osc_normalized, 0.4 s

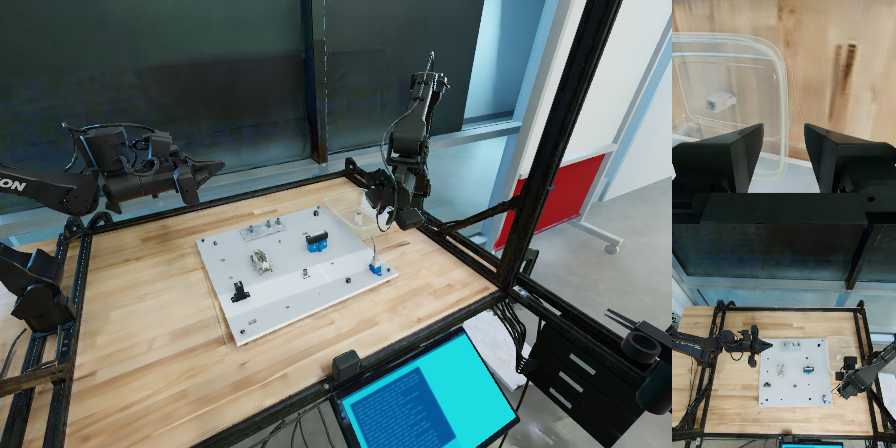R 160 73 82, 0 -35 -94, 1 94 -35, 35. Camera 640 670 536, -41 -74 -53, -88 48 0

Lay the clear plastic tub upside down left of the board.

[0.013, -0.043, -0.147, -0.006, 0.006, 0.014, 0.34]
